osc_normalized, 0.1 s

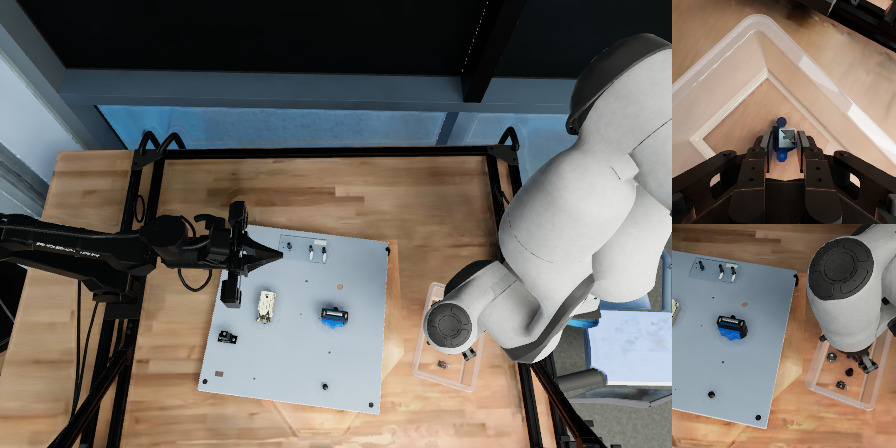R 180 109 26, -27 -16 -95, -49 87 -1, 22. Camera 450 305 1070, -1 -40 -92, -100 0 1

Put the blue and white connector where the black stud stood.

[-0.008, 0.001, 0.039, 0.000, 0.000, 0.000, 1.00]
